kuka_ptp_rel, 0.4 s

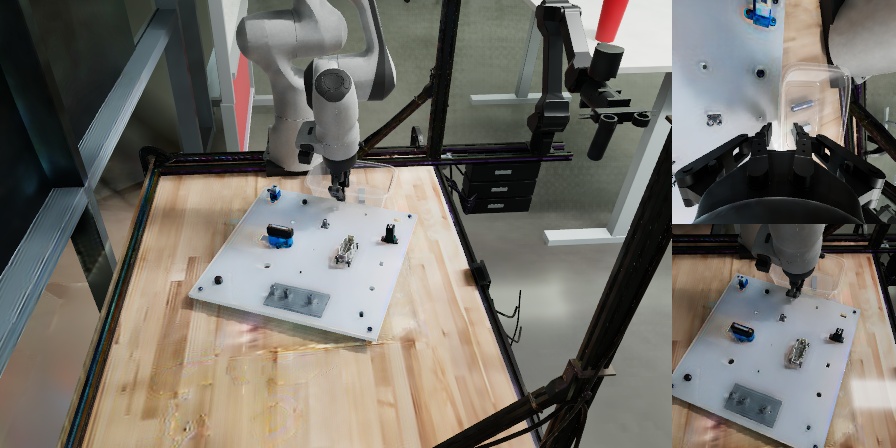R joints 10 -9 10 -171 21 144 64, 223 101 73, -31 8 -95, -90 30 32, 33. Camera 1304 16 845, -78 5 -63, 7 100 0

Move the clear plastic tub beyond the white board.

PTP_REL {A1 -0.26, A2 -0.11, A3 -0.01, A4 0.20, A5 -0.46, A6 -0.51, A7 0.47}
GRIP(17.7)
